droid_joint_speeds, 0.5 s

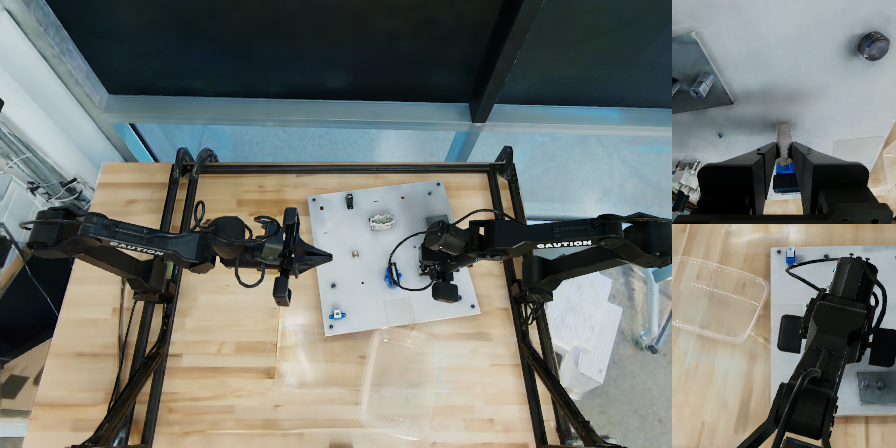R joints -11 67 33 -28 -3 -7, 259 -39 61, 45 -3 -89, 5 100 -1, 16. Camera 477 305 1038, 0 -43 -90, -100 0 0

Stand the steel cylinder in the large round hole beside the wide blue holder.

[0.00, 0.05, -0.07, 0.12, 0.00, 0.00, 1.00]
